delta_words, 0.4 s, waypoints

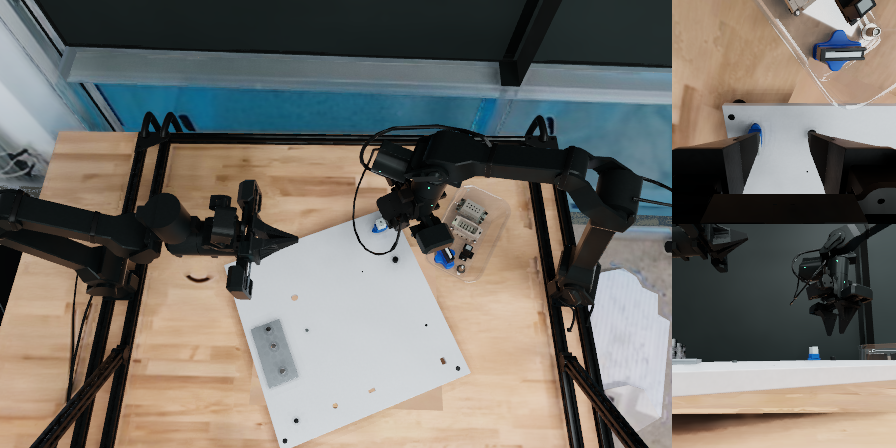R 142 909 419, -11 99 -4, 36 0 -93, 45. Camera 1014, -1 91 42, 100 1 0

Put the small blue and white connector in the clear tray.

R left 53 down 16 away 21 tipaway 2 cw 1 tipright 6 close 6
